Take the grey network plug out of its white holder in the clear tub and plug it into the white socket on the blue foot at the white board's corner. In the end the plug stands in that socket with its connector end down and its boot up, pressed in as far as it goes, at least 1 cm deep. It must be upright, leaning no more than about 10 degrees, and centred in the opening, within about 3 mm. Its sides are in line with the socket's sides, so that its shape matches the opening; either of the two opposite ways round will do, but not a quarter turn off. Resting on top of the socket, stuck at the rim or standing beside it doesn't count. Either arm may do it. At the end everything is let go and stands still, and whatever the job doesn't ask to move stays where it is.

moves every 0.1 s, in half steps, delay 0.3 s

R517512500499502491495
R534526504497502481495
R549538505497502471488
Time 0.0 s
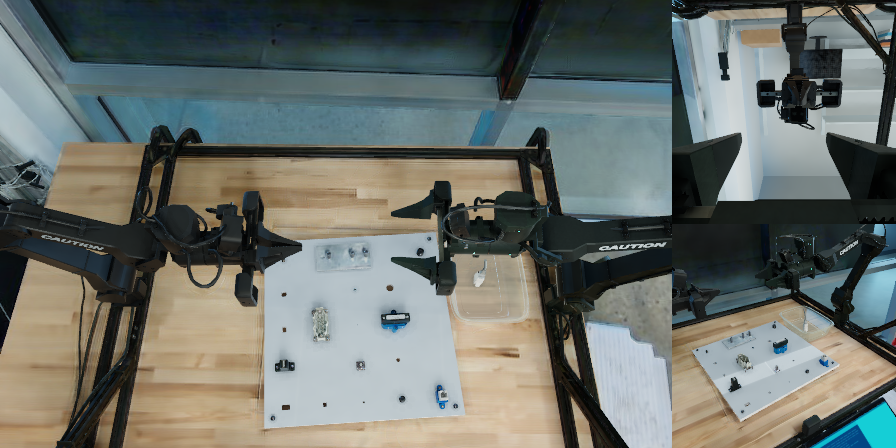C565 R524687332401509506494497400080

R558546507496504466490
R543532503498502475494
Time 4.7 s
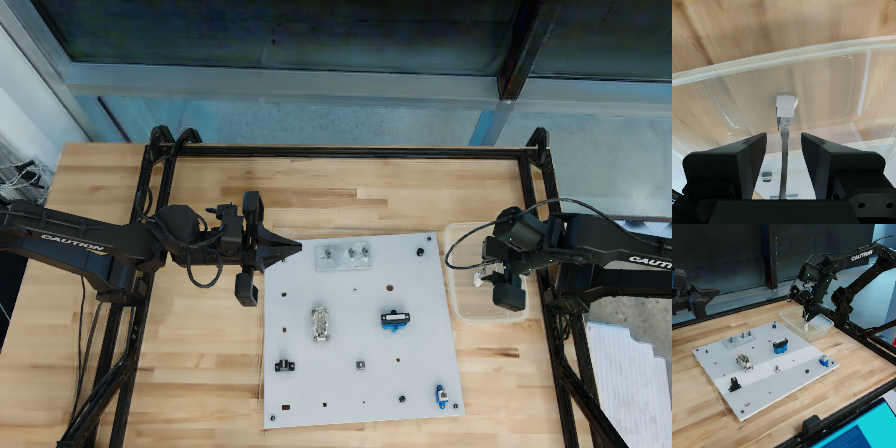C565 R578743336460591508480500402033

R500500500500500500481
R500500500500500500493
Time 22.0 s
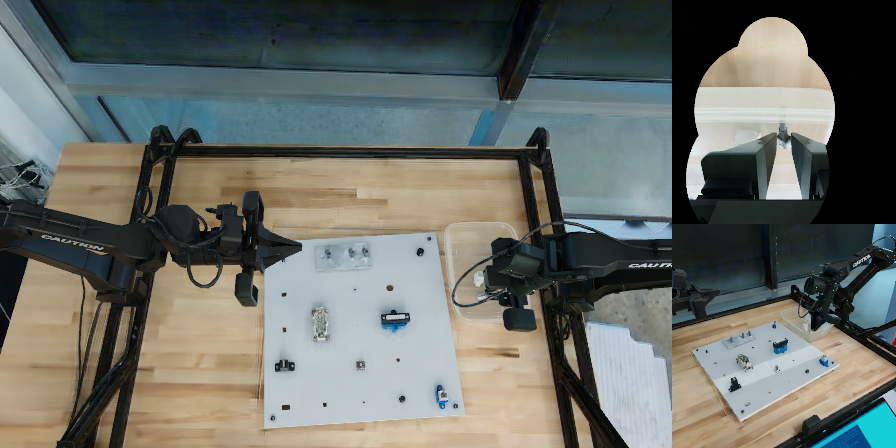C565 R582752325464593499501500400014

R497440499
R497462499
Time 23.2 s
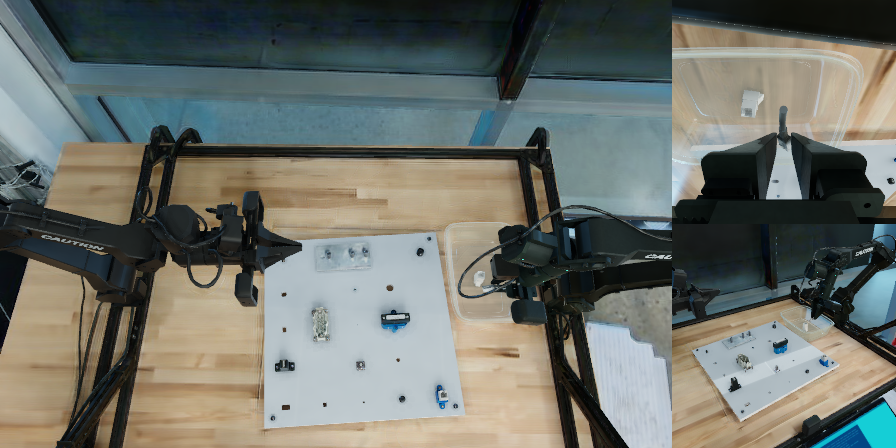C565 R580736325462593499500498400014

R459470439471514517490
R470482455479510512490
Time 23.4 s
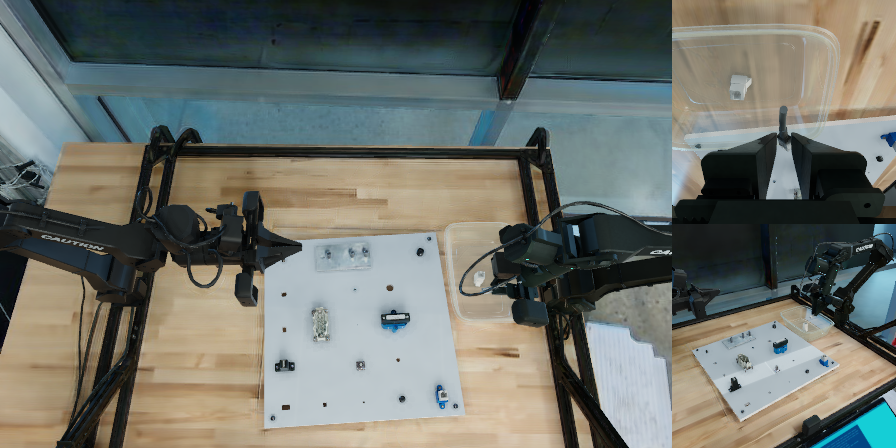C565 R577730321458591493497491400014

R474488462481508511490
R477492465482506510490
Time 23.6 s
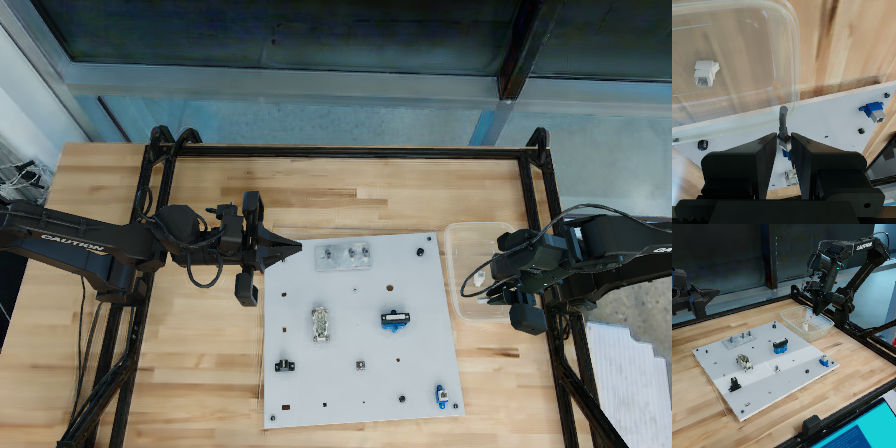C565 R573727314452587485493479402014

R478494464484506508490
R481494472488506508490
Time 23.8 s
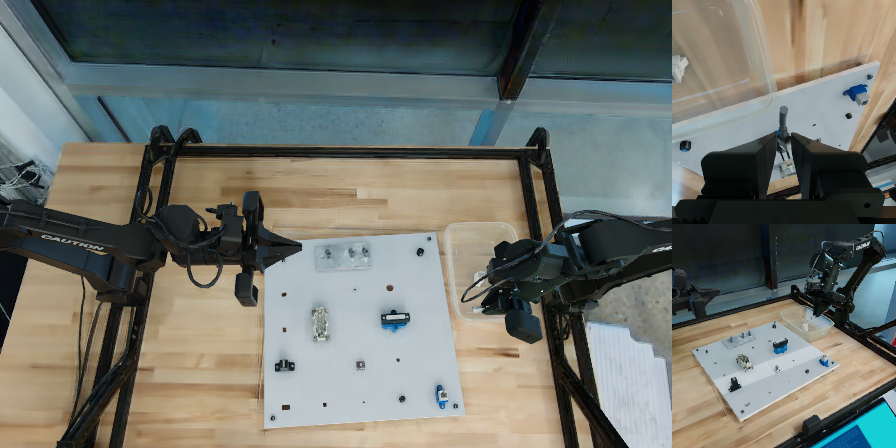C565 R570726310449584481490472404014

R489496483493502504490
R492498488495504503490
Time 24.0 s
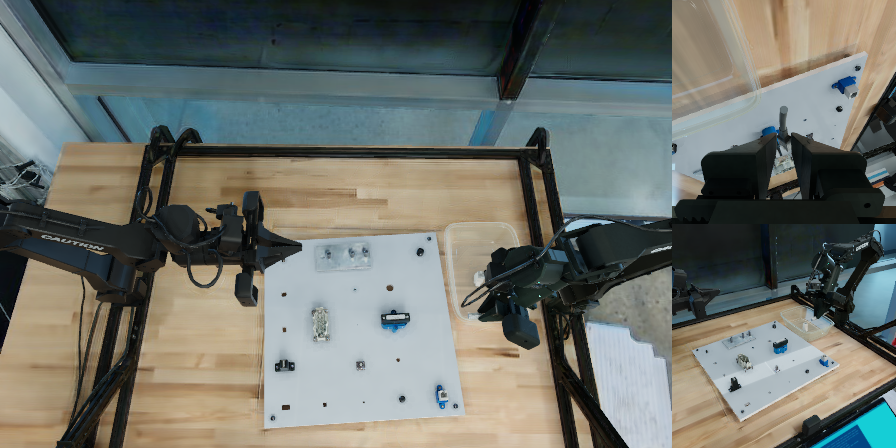C565 R568725307446581477489466407014

R494500487494502502490
R492500484492502503490
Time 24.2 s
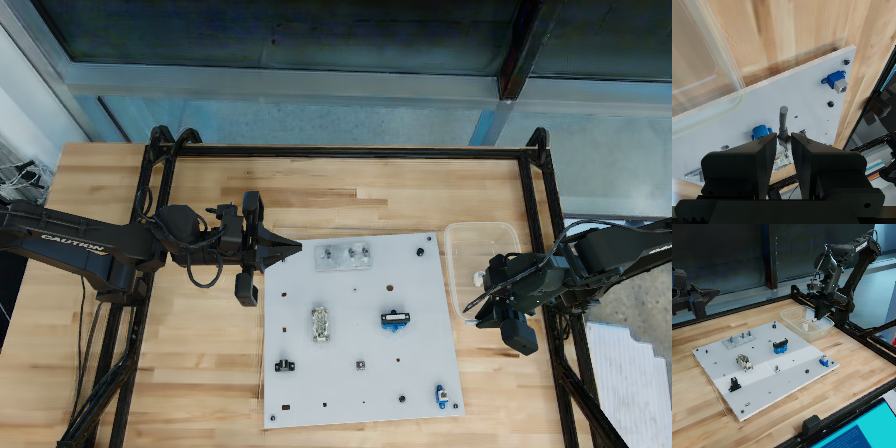C565 R566724304444579475488463408014

R492500488494504502490
R492500488495502503490
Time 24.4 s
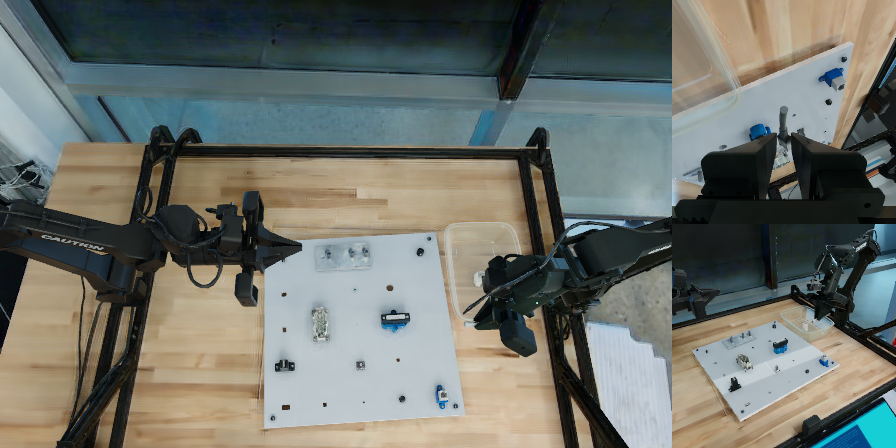C565 R565724303443578474488461409014

R493500490
R493498490495502503490
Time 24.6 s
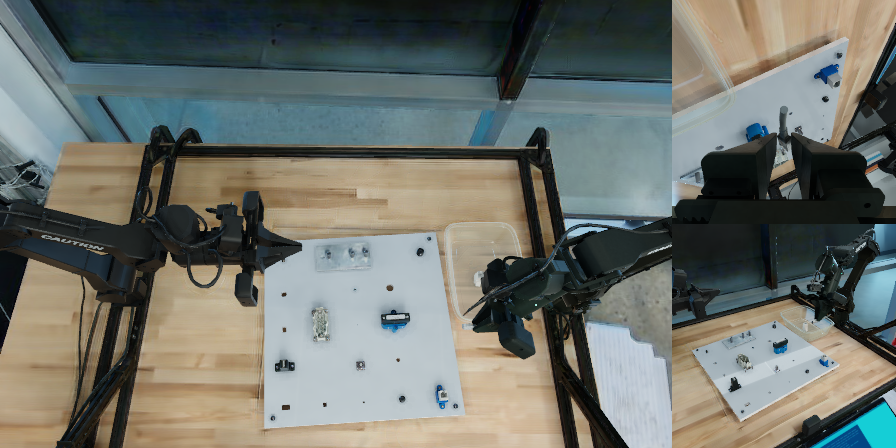C565 R564724302442577473487459410014

R494498492
R497500495
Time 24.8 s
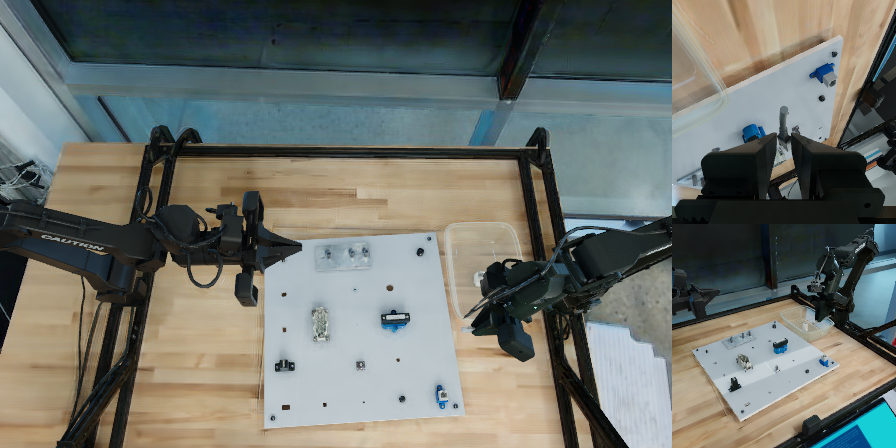C565 R564724300441576472487457411014

hold
hold
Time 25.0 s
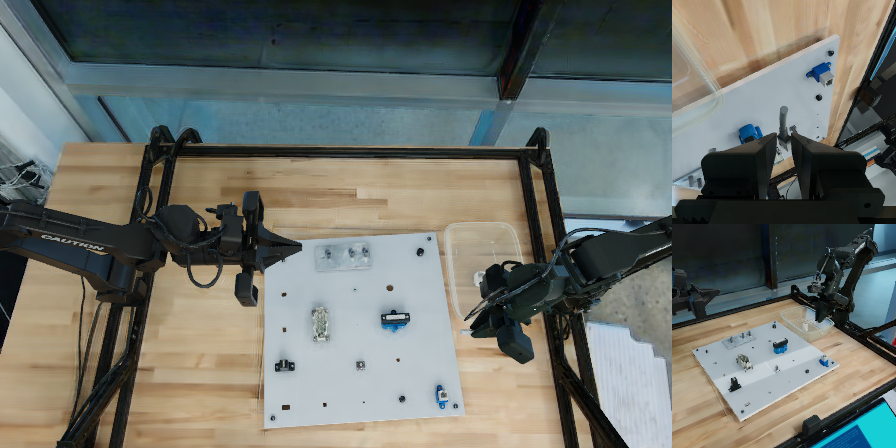C565 R563724300440575472487456411014

hold
hold
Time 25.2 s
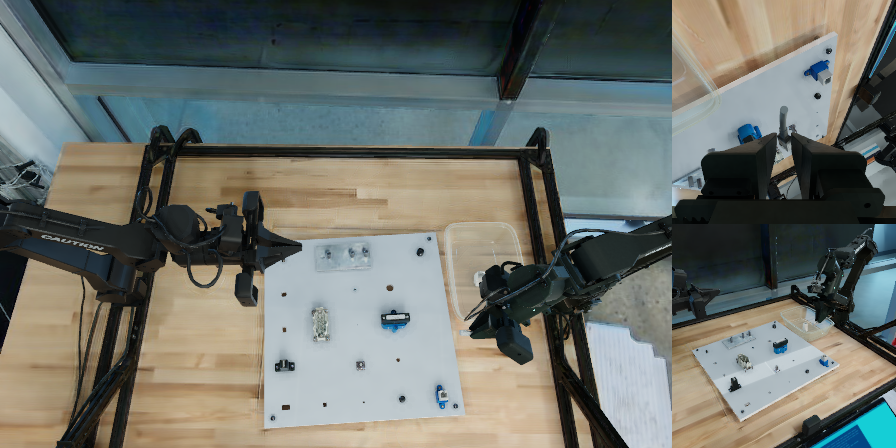C565 R563724299440574472487456411014

R498500497508492497490
R497500492517484496490
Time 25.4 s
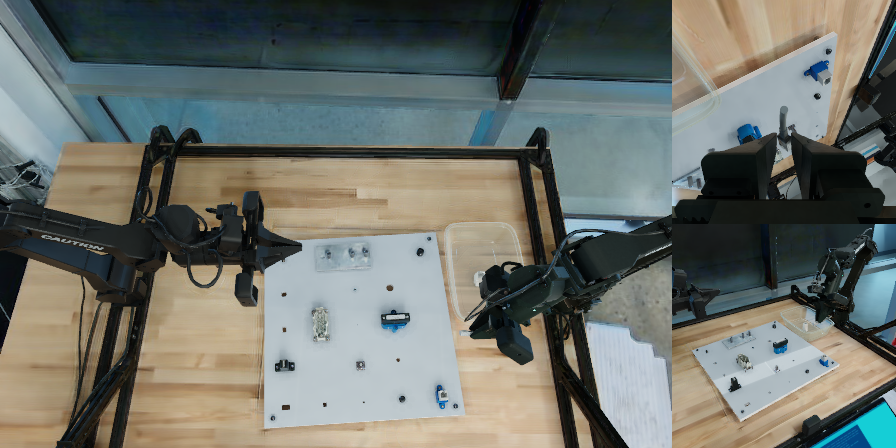C565 R563724299440575472487456411014

R495496489523476494490
R494496487527472494490
R492496488527470494490
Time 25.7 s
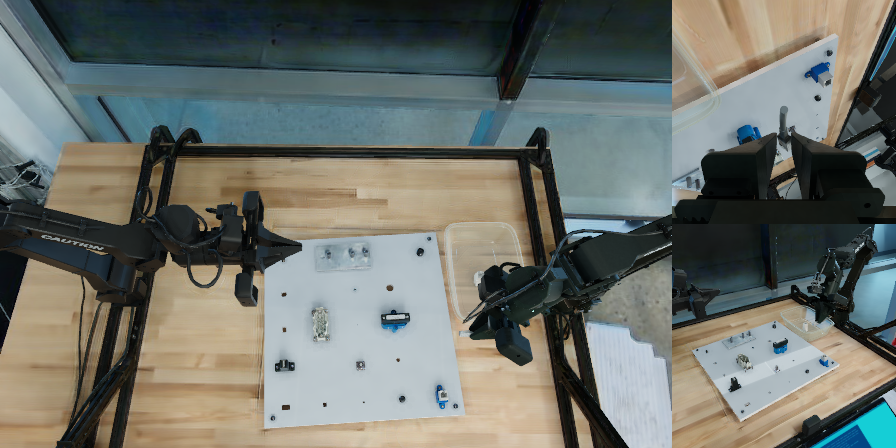C565 R563724299442576472489458410014

R494498487527470494490
R493498486529470493490
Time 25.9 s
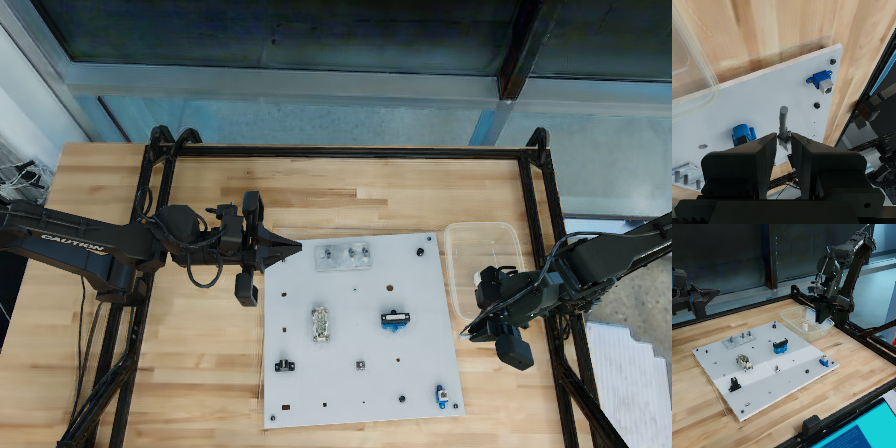C565 R562724297446580474497467406014

R494498484529470493490
R492496488529472493490
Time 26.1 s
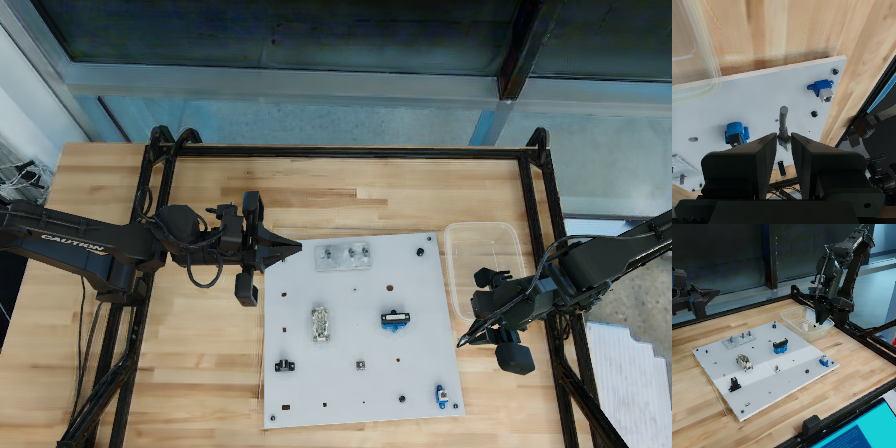C565 R562724296450583476506476403014

R494498487528472491490
R494498487527470494490
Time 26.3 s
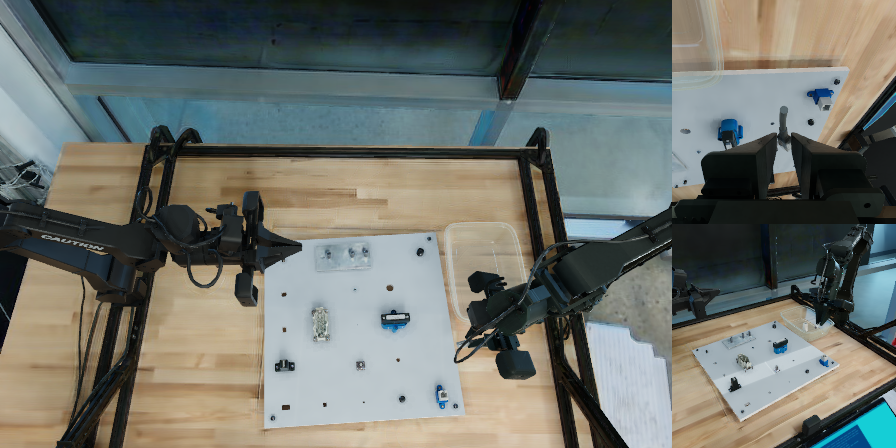C565 R561724295455587479516485402014

R494498487527470494490
R494498487529470493490
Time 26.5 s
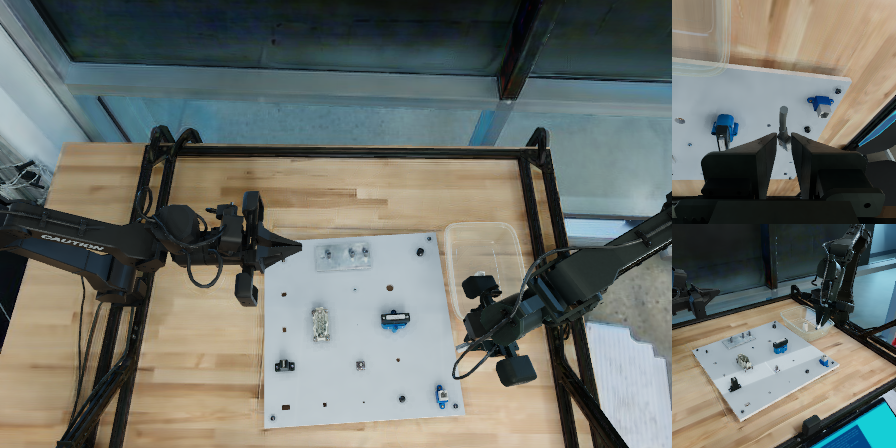C565 R560724293460590484526494404014

R494498487529472493490
R494498487529472493490
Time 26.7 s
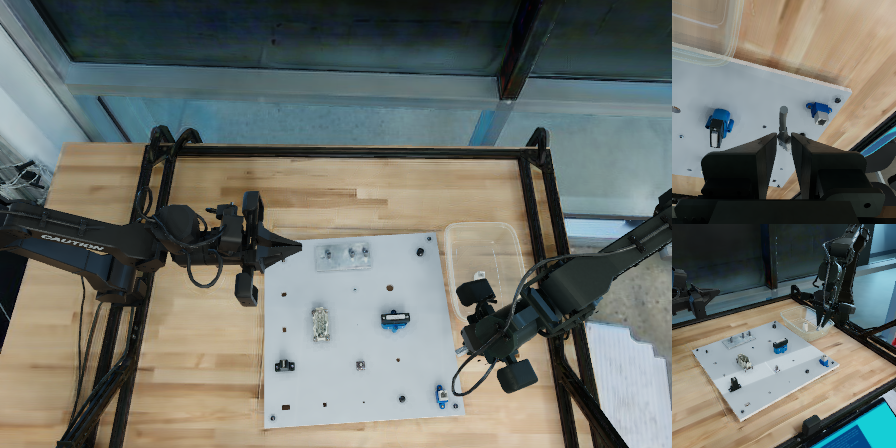C565 R560724292464592488536502407014

R492498488529472493490
R492498488528470491490
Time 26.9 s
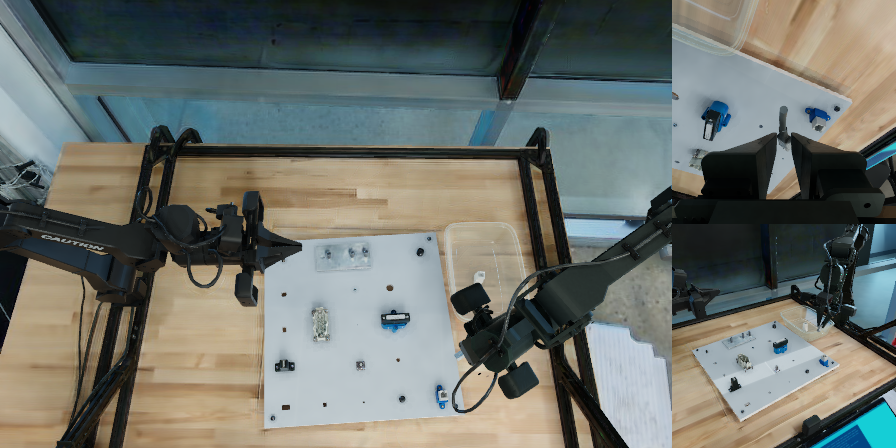C565 R559723291467594494546510412014

R493498486528470491490
R493498486527470494490
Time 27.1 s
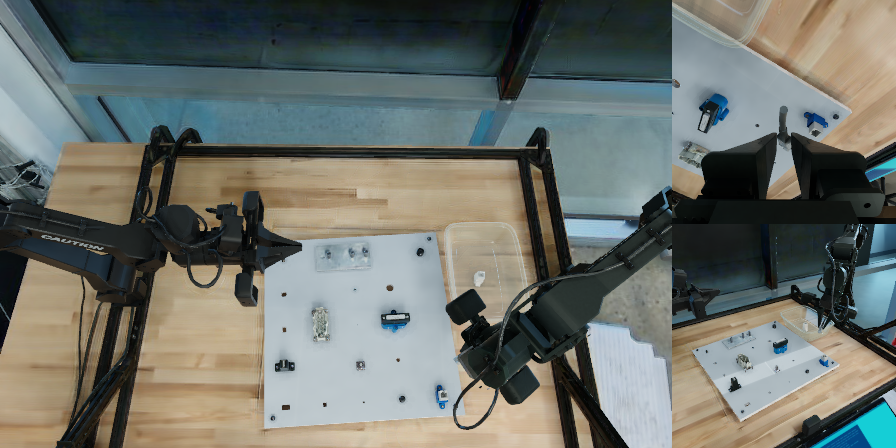C565 R558723289470595500554517418014

R494500487527470494490
R494500487527472494490
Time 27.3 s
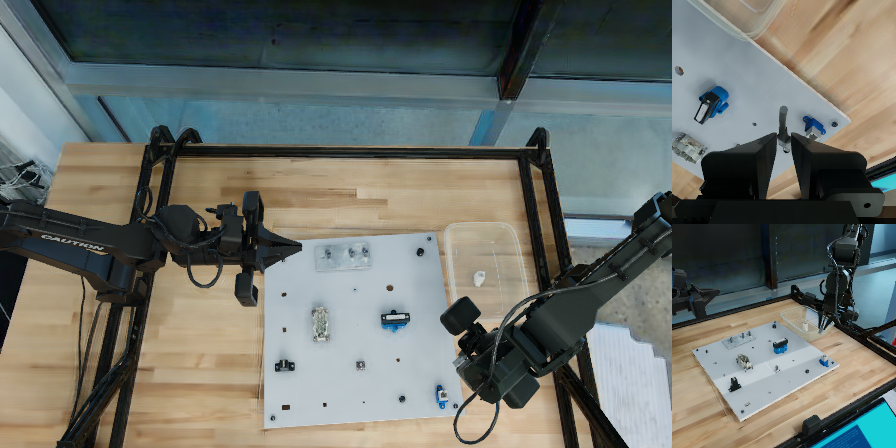C565 R558723288473596507564523426014

R494498487529472493490
R493500486529470493490
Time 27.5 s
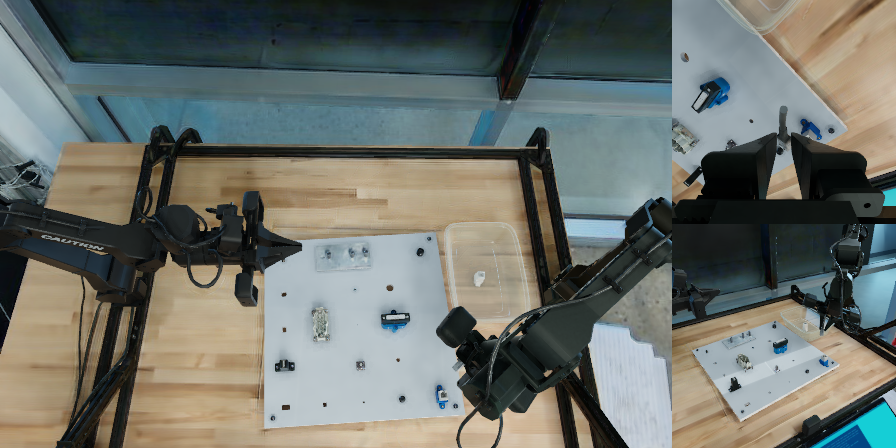C565 R557723286474596513571528436014

R494500487529470493490
R495502486528470491490
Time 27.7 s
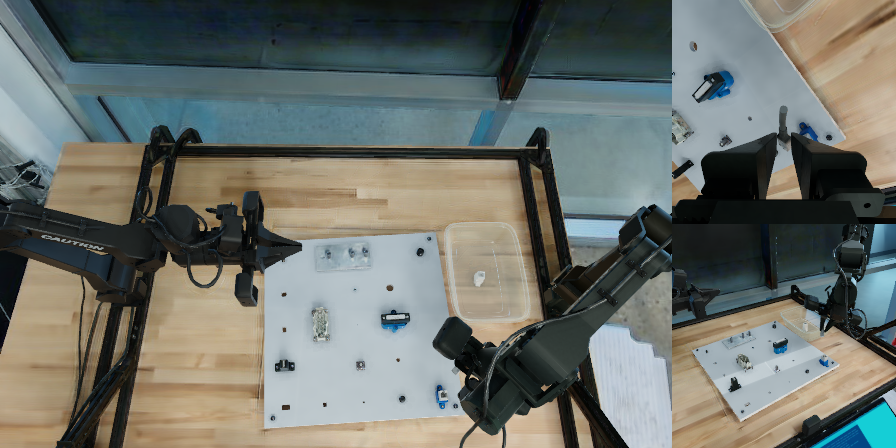C565 R556723285475595520578532446014

R494500487528472491490
R493502486529470493490
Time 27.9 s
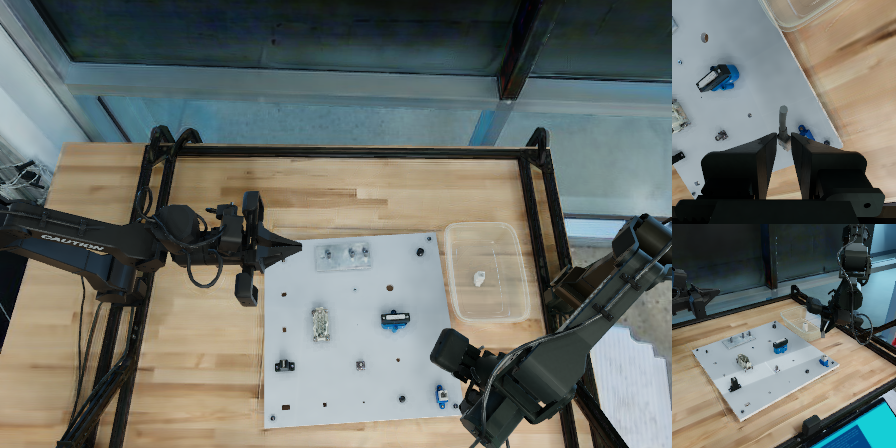C565 R556724284475593526584534458014

R493502486527470494490
R494504487529470493490
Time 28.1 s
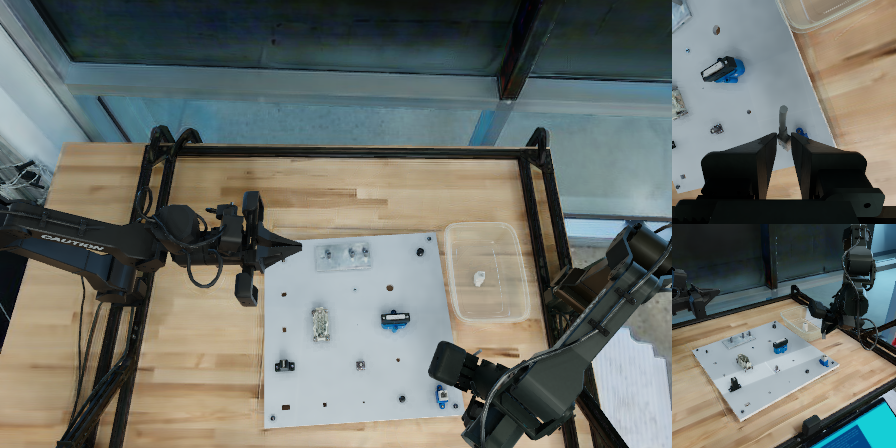C565 R555724282475591533589535471014

R494504487529472493490
R495504489529472493490
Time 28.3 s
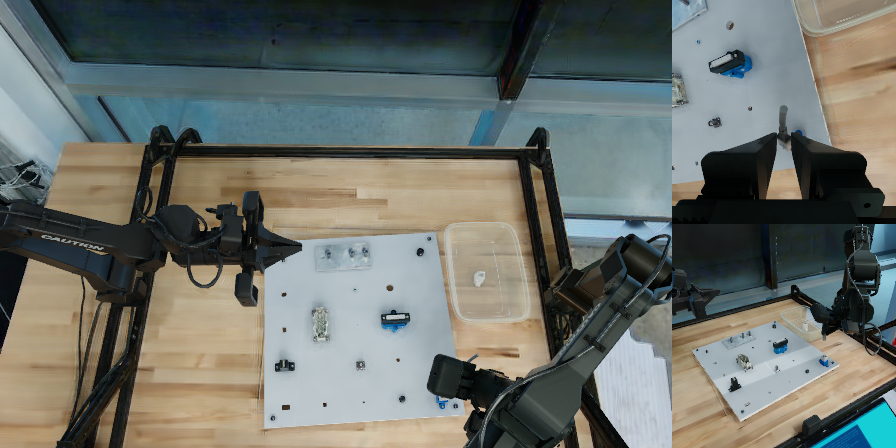C565 R554724281474588539592535484014

R494506487526470492490
R495508489526470492490
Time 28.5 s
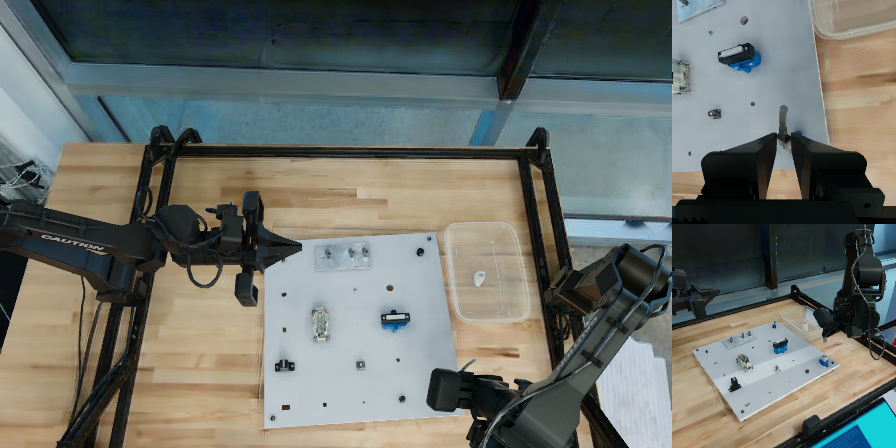C565 R554725280472585545594533497014

R495508489529470493490
R493508490529472493490
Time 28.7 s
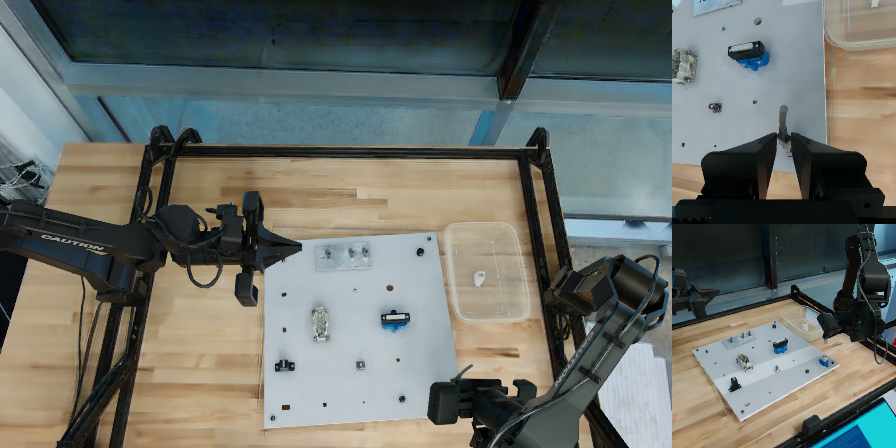C565 R553725278469581550595530509014

R496510491529472493490
R496512493529470493490
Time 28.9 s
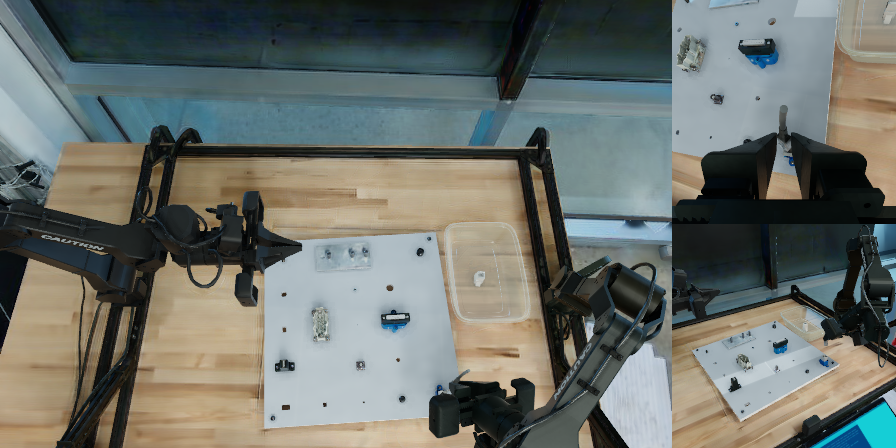C565 R553726277466577554594526522014

R496512493527470494490
R497514495526472492490
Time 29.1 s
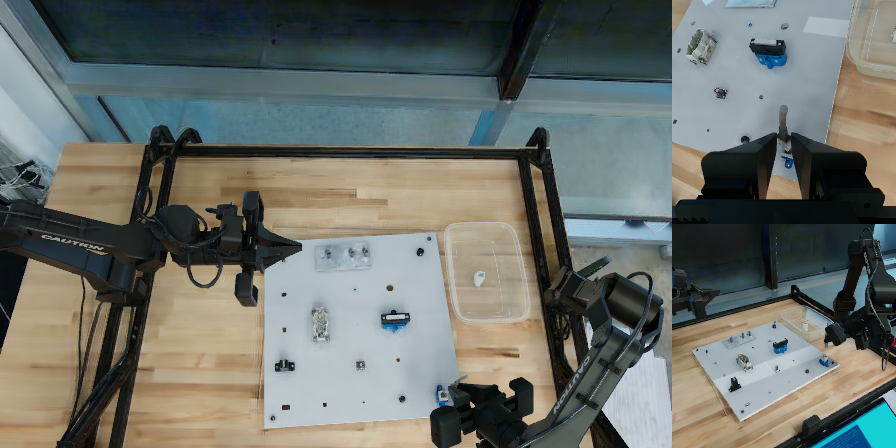C565 R552727276462573558592521534014

R497512495526474492490
R499508498517484496490
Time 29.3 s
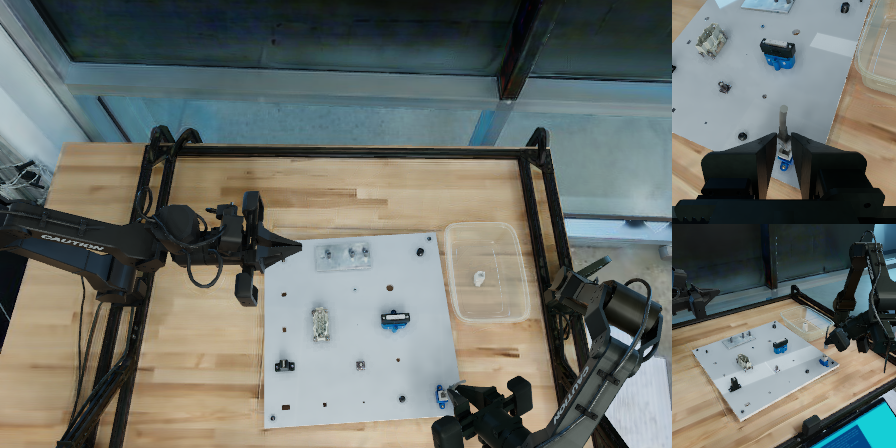C565 R552729276458568560588514545014

R500508500506492498490
R500510500
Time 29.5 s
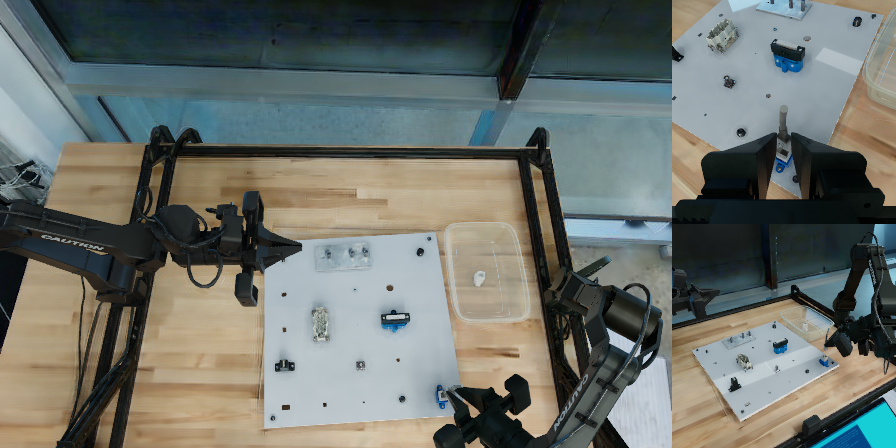C565 R552730275454564562584508554014

R499510498502498499490
R499510498504496499490
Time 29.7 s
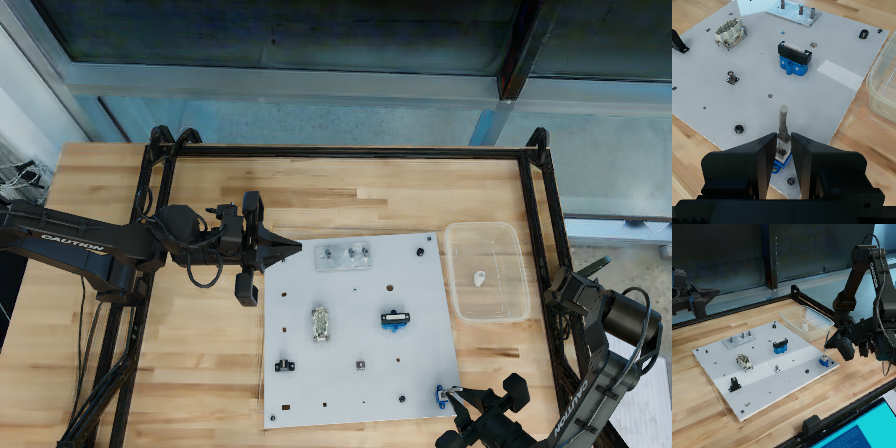C565 R552731275452561563581503559014

R499512498504496499490
R499506498
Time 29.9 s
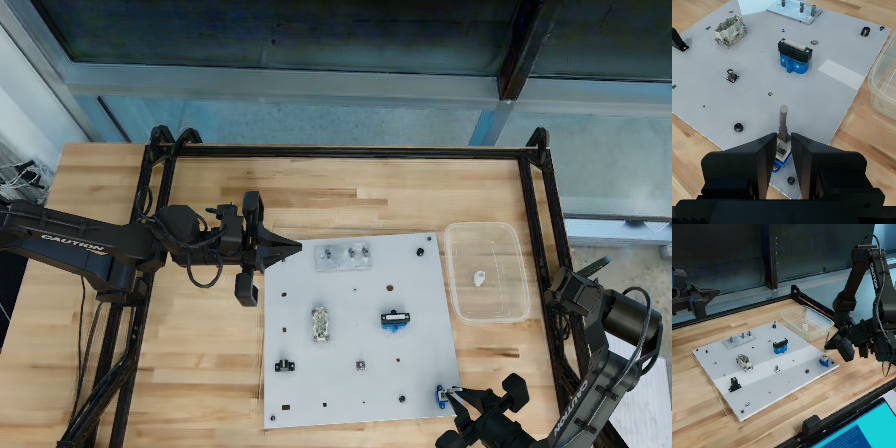C565 R552732275451561562580503559014

hold
hold
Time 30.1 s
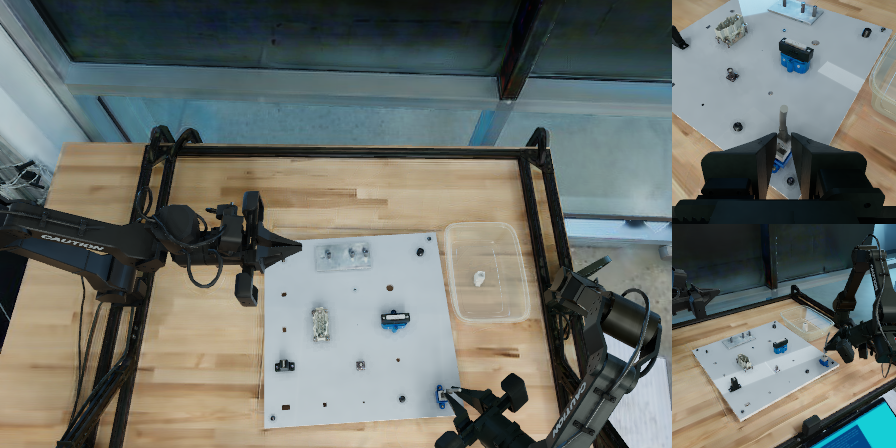C565 R551733275451560563580502561014

hold
R499504498506502498490
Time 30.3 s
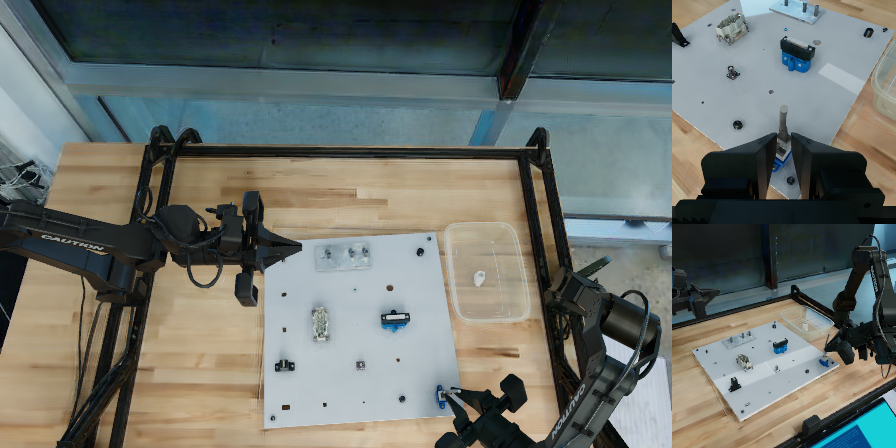C565 R551734275450560563579502561014

R497508499514506495490
R497510499511504495490
R497510499507502496490
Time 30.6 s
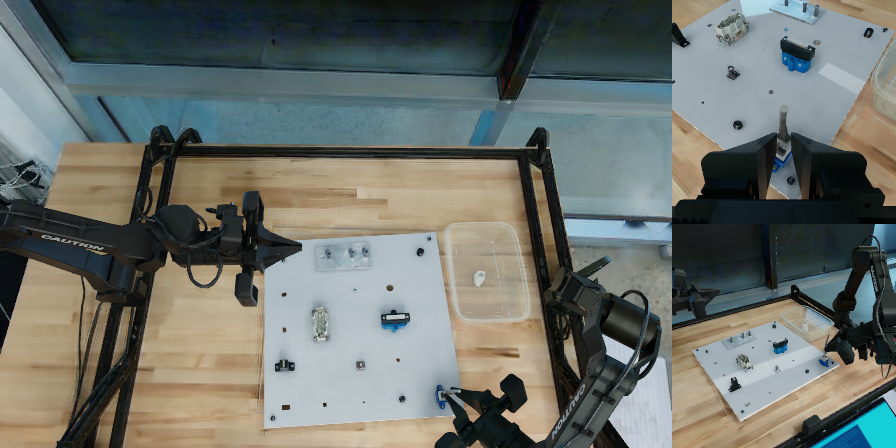C565 R551734275451560563579501561014

R498508497
R497504495
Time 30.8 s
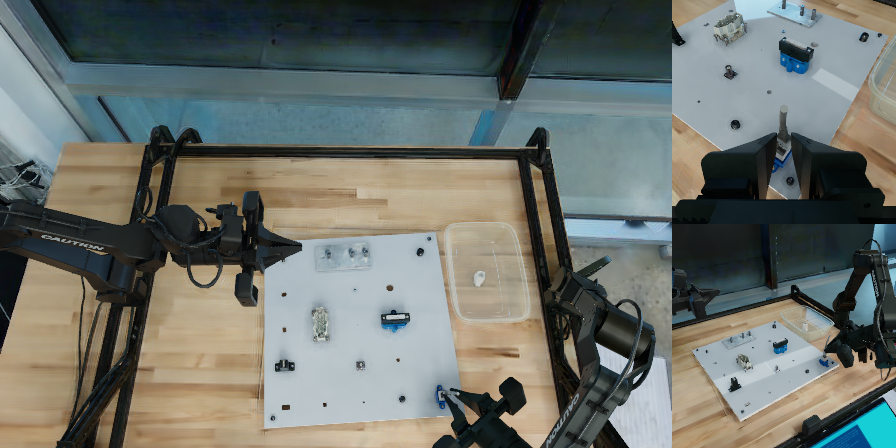C565 R551735275453557567580497559014

R497506495
R497506495
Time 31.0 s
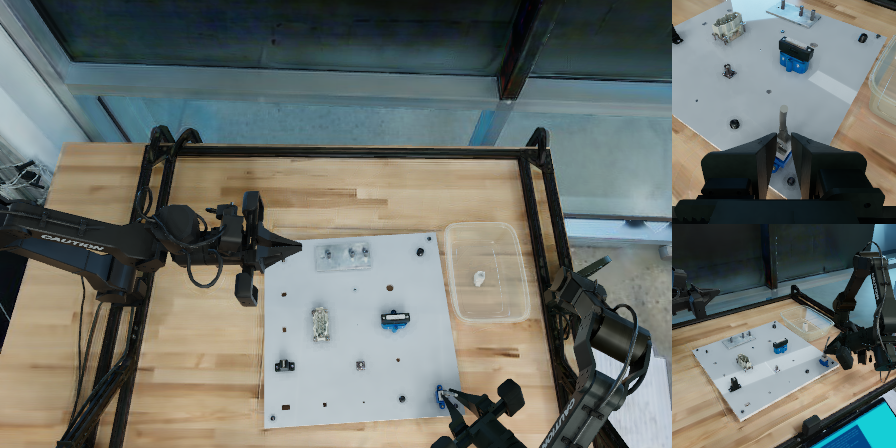C565 R551735275453557568580495559014

R499506498497500502490
R501508502494500506490
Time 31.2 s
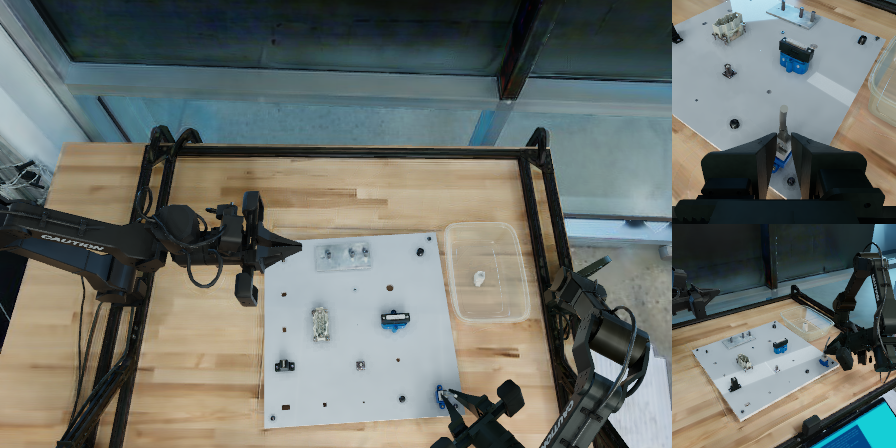C565 R551735274454556569580494559014

R501506502
hold
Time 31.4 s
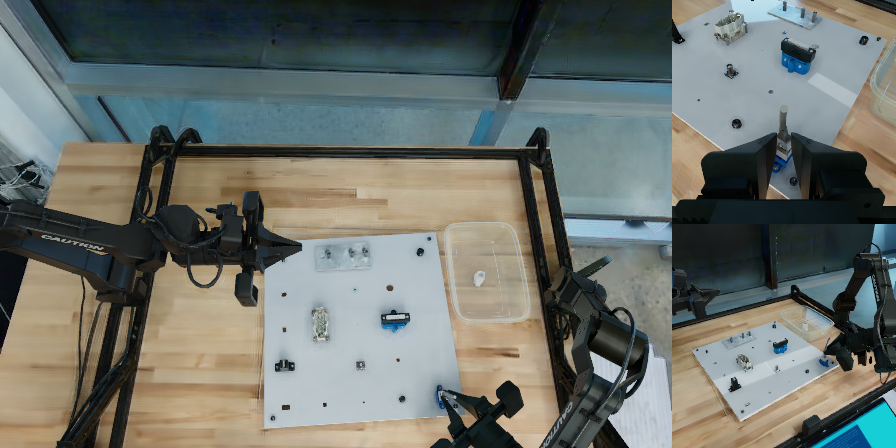C565 R550736274453556568580495560014

hold
hold
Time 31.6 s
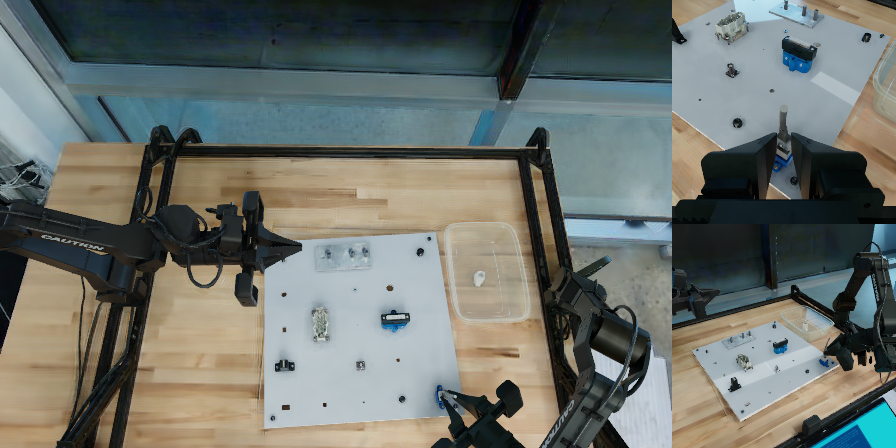C565 R550736274452556567580497560014

R501504502497500502490
R502504503492502506490
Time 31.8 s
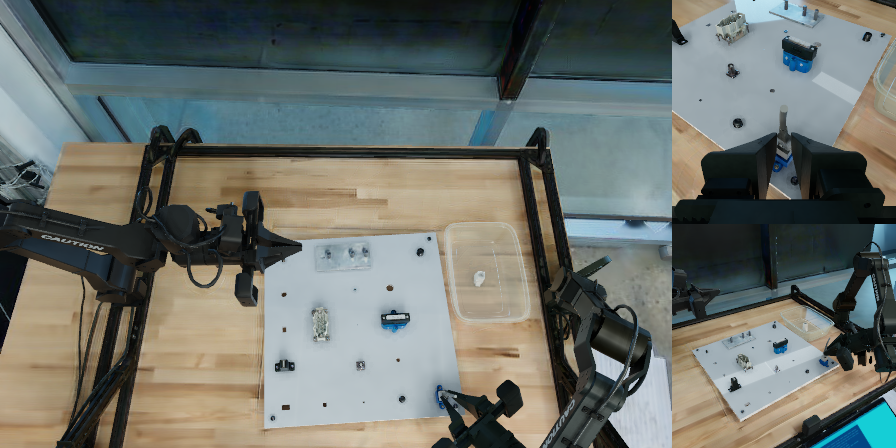C565 R550736274451556567580498560014

R503508505490502507490
R503512505491500508490
R502510503496500505490
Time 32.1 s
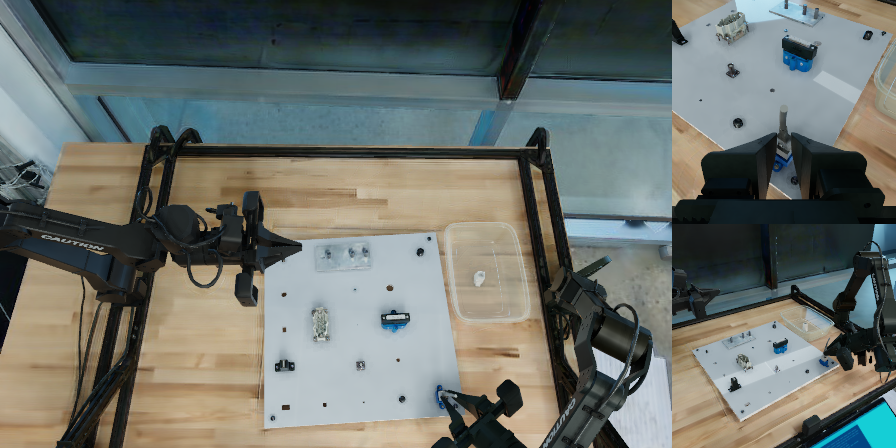C565 R550736274451556566580499560014

R501506502
hold
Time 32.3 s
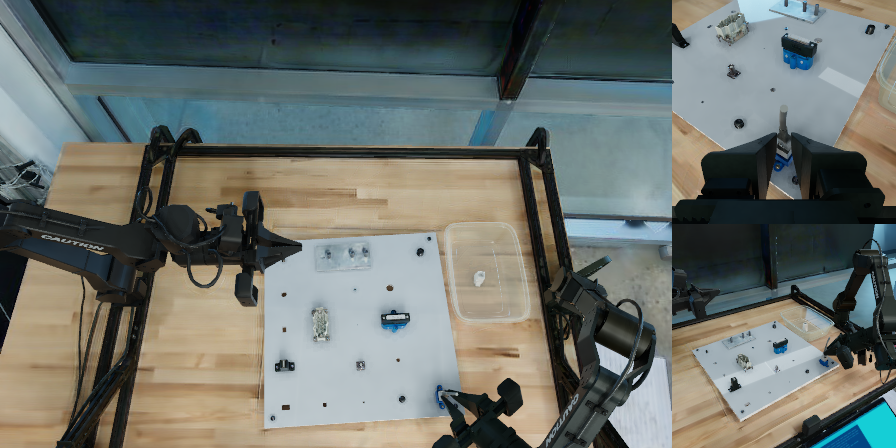C565 R551737274449557564580504560014

hold
hold
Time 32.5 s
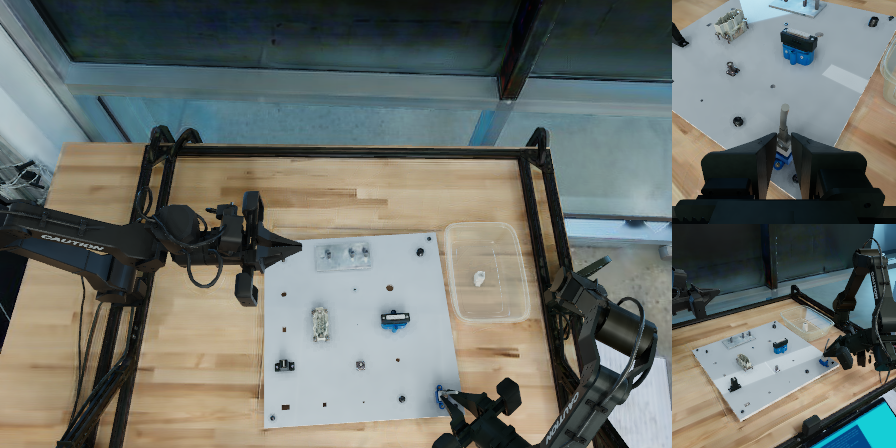C565 R551739274448558563580507559014

R503502501
R503506501
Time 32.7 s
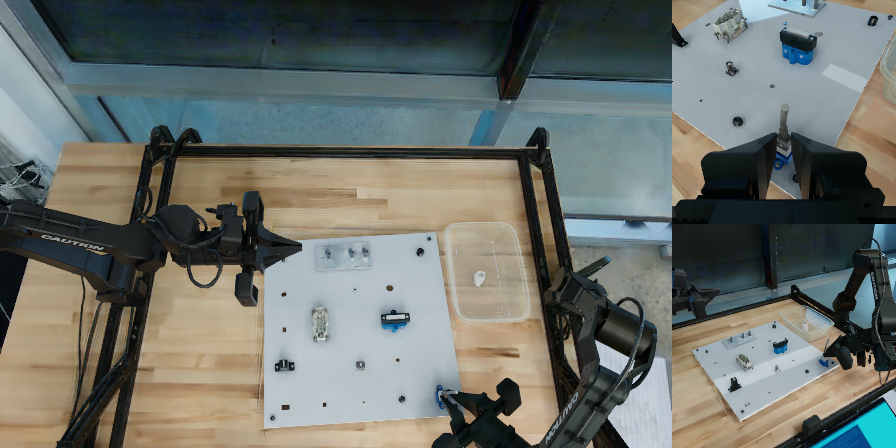C565 R551739274449558563580507559014

R501510502
R501510502
R500506500
hold
